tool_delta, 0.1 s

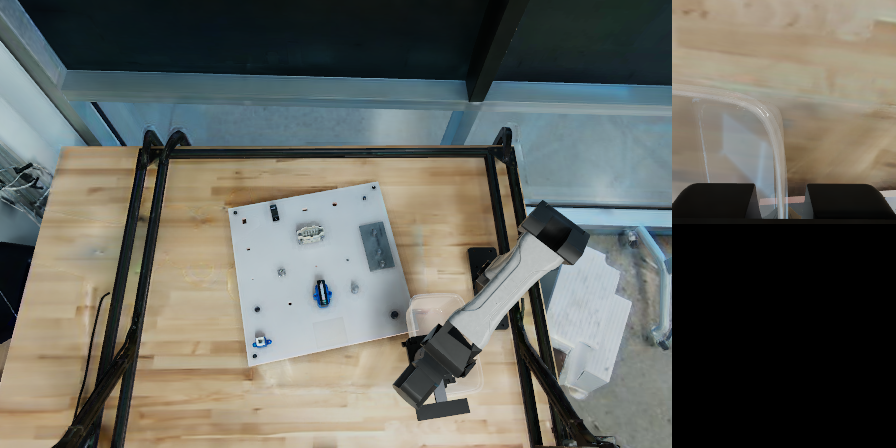R 181 996 168, -3 100 2, -99 -2 -14, 5. Camera 1074, 1 91 41, 100 -2 0

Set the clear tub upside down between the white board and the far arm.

R500503481499500500495
